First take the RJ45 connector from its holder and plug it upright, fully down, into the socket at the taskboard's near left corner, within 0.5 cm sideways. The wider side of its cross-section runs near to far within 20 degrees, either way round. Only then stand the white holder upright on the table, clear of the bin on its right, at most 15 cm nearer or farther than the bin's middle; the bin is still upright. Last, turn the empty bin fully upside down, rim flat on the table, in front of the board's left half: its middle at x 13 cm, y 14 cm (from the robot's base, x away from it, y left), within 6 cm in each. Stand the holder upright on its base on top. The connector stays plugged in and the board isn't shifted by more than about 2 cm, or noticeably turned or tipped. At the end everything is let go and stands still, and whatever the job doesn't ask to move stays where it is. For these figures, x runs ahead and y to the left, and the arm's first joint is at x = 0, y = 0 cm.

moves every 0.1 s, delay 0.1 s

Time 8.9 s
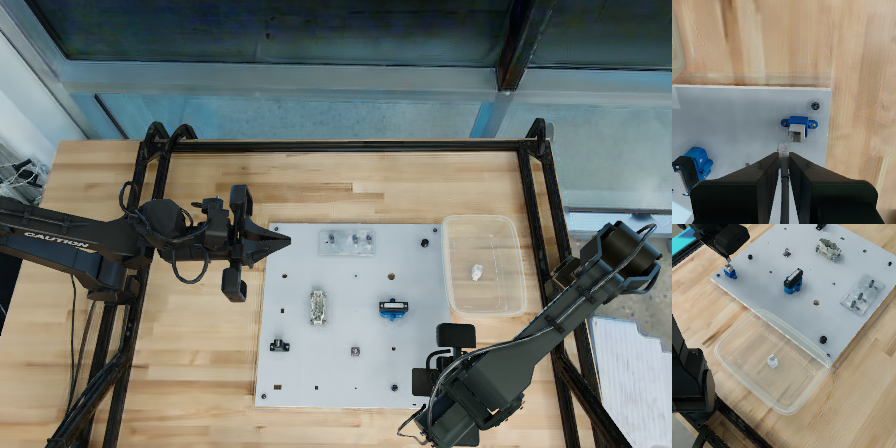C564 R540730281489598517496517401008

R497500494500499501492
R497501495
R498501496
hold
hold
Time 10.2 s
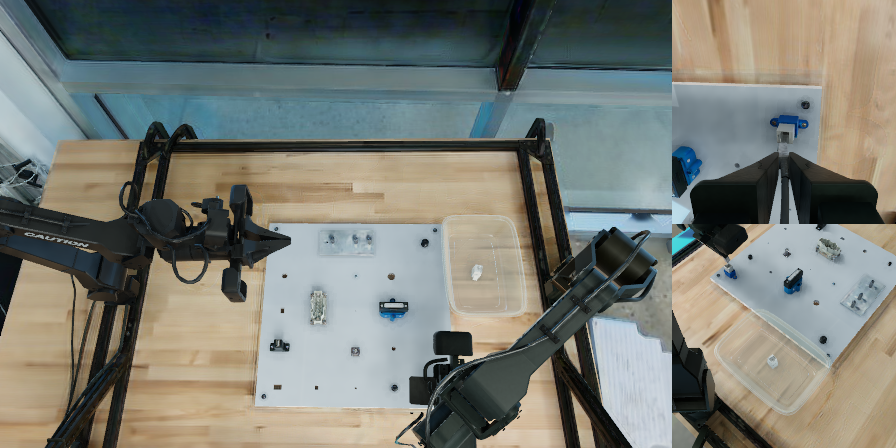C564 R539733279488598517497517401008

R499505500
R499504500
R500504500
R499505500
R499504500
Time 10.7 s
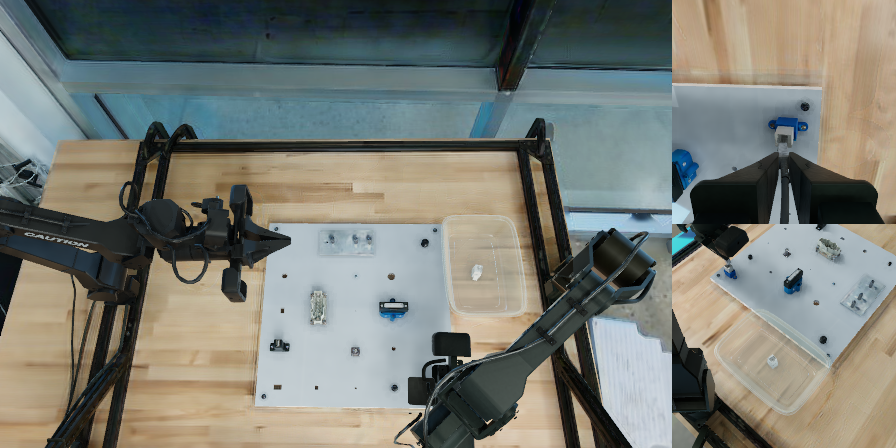C564 R539735279488598517497517401008

R499503500
R500500500
R500500500
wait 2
R501500499
R502500498
R503501498
R504501498
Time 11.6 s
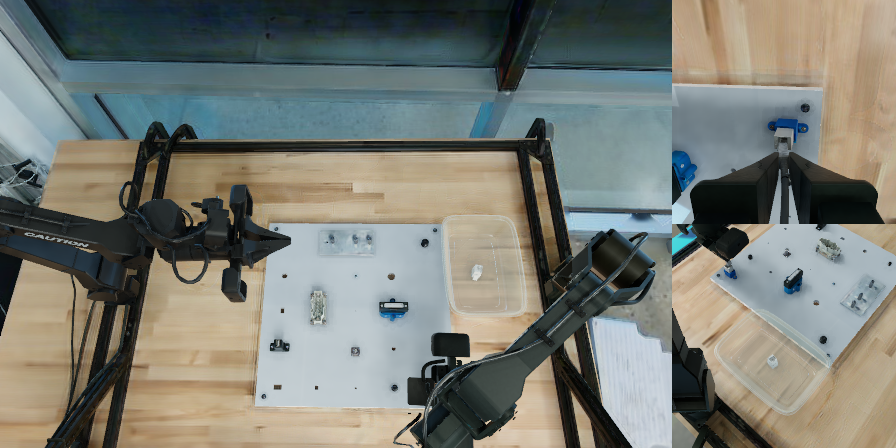C564 R538736279488598518497517402008

R503500498
R503502498
R502503499497501498492
R501503500495500496492
R501502500493500495492
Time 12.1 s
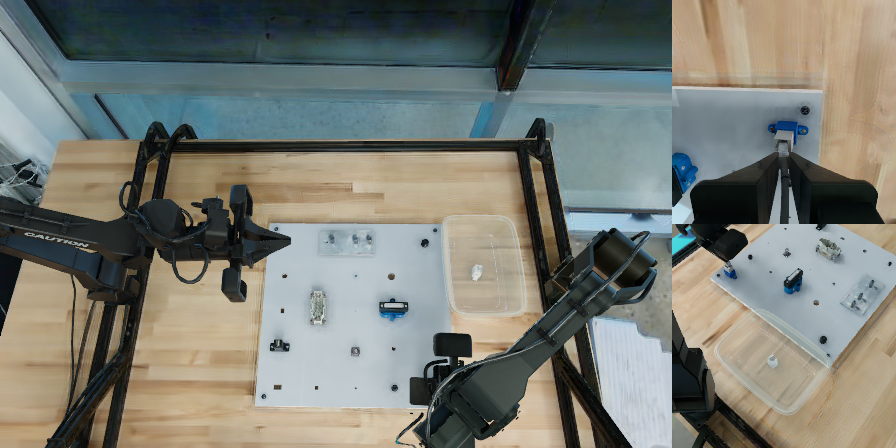C564 R539736279488598516496516401008

R502502499494499495492
R501501500494499495492
R501500500494499495492
R501500500493499495492
R501500499493499495492
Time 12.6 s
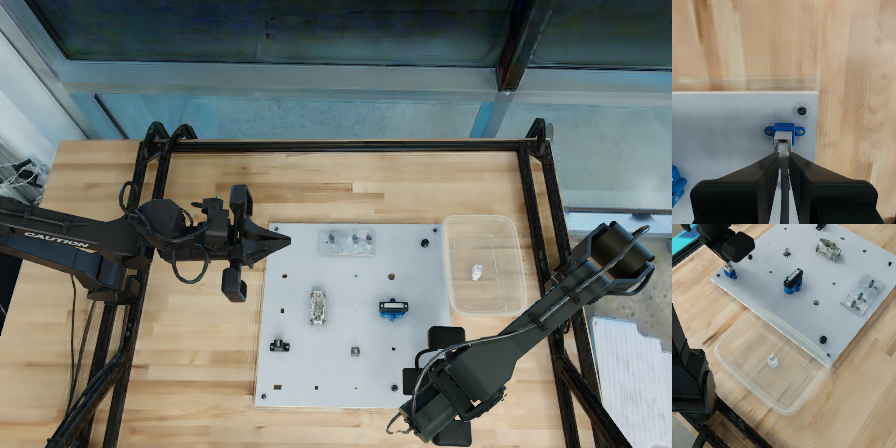C564 R539736279496600505497505400008

R501500499496499497492
R500500500
hold
hold
hold
R500501500
R500500500
R500500500
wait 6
R500502500
R500504500
R500506500
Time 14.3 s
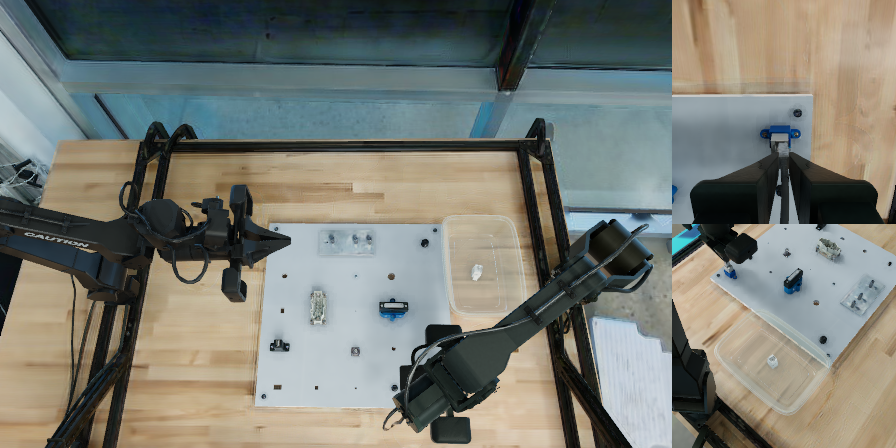C564 R539736279499600500498500400008

R500500500
R500500500
R500500500
hold
R500499500
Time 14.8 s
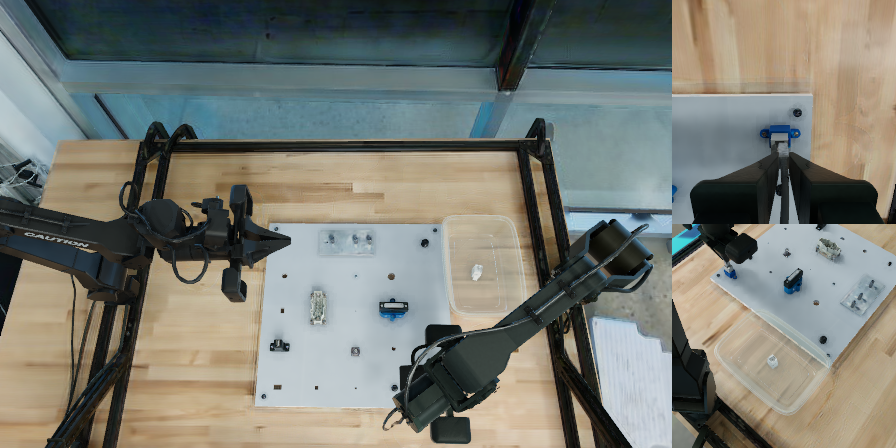C564 R539736279499600500498500400008

R500498500
hold
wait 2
R500493500503500503492
R500487501506501505492
R499486501511501509492
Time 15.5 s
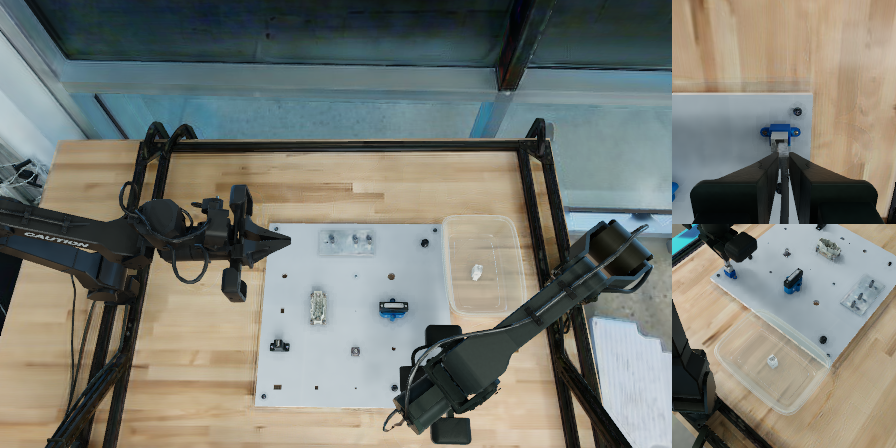C564 R539734279498600502498502400008

R499487502515501511492
R499493501510501507492
R499497501503501502492
hold
hold
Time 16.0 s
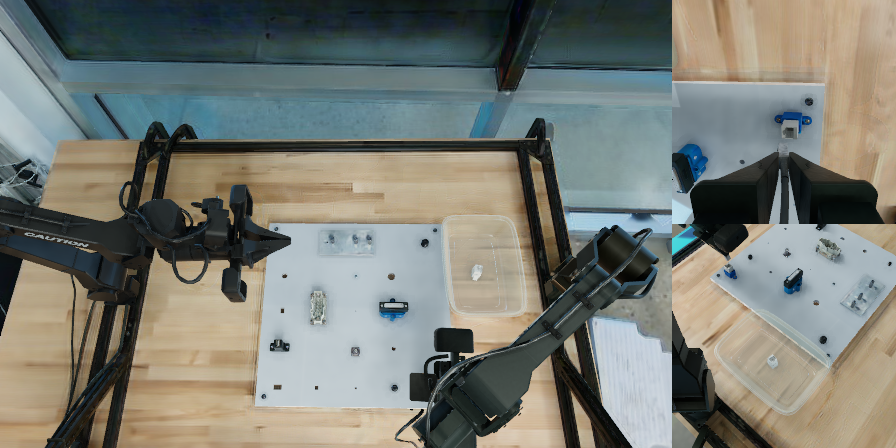C564 R539731280488598517496517401008

hold
hold
R500502500
R499504499
R499506499
R500504500
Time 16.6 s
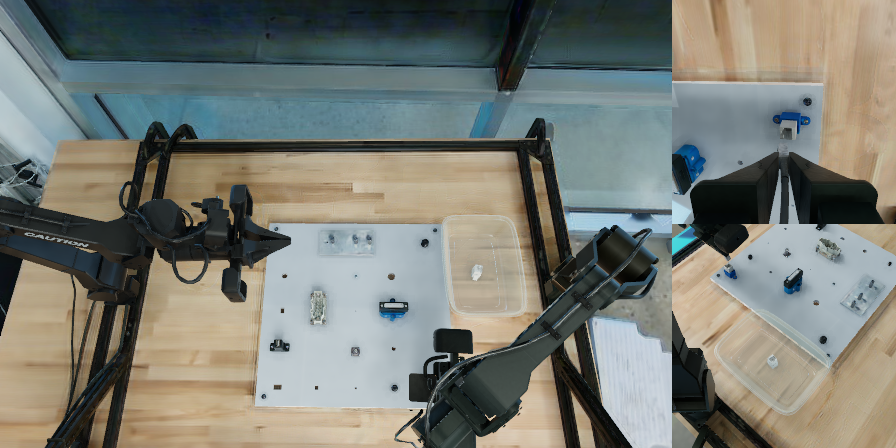C564 R538732279488598517496516401008

R500504501
R500505500
R499505500
R500503500
R500504500
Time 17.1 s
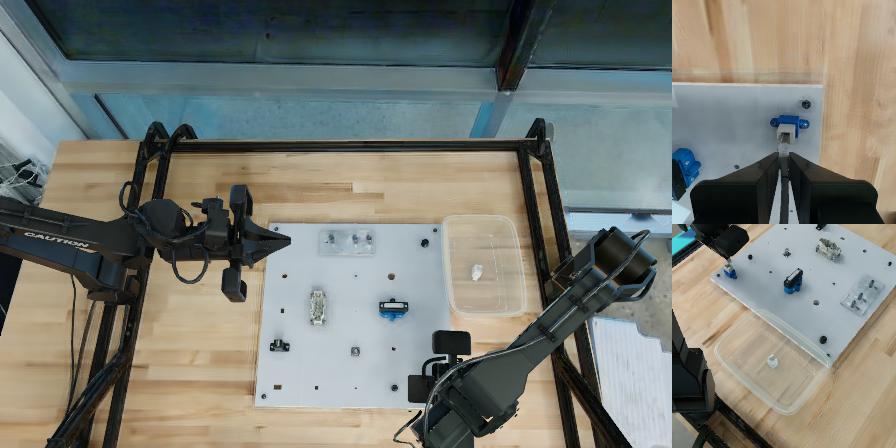C564 R538734279488598517496516401008

R499505500
R500505500
R500505500
R500505500
R500505500
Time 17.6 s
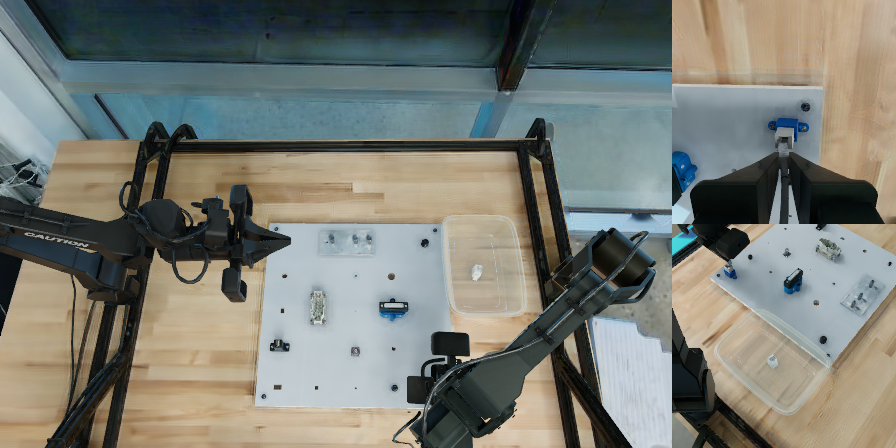C564 R538736279488598517496516401008

R500500500
R500500500
R500500501
hold
R501499500
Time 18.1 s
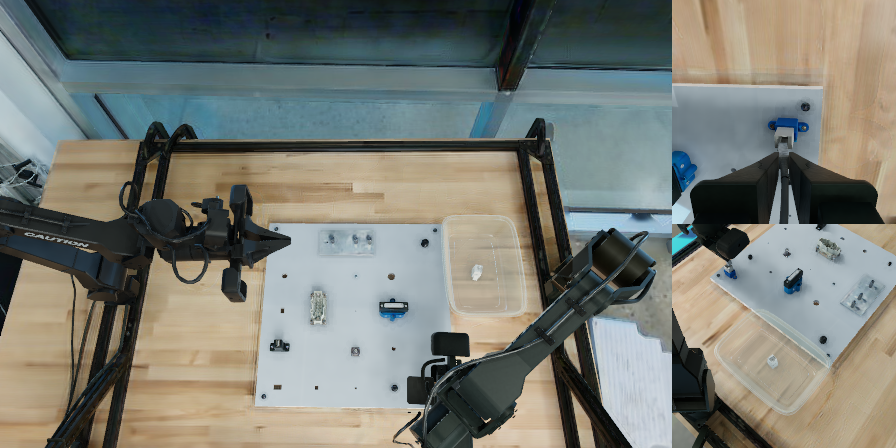C564 R538736279488598517496516401008

hold
R502500499
R502502499
R503503499
R504502499
R504502498
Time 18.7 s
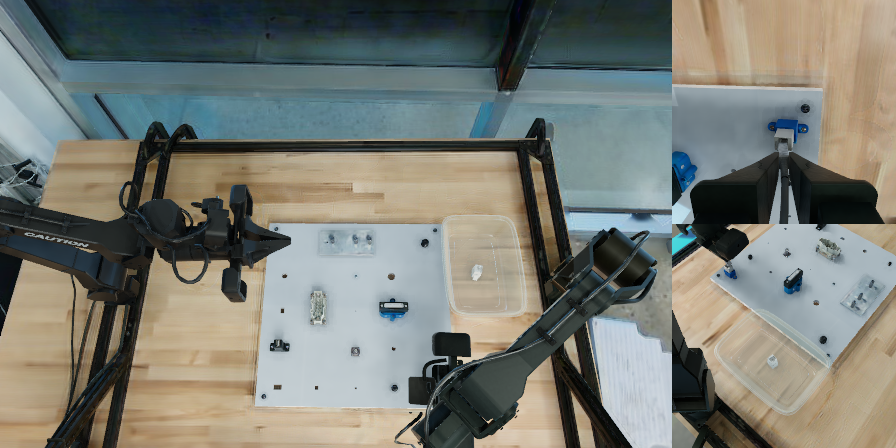C564 R539736279487598517496517401008

R504501499
R503501499498499498492
R502501500495499496492
R501501500494499495492
R500501500493499495492
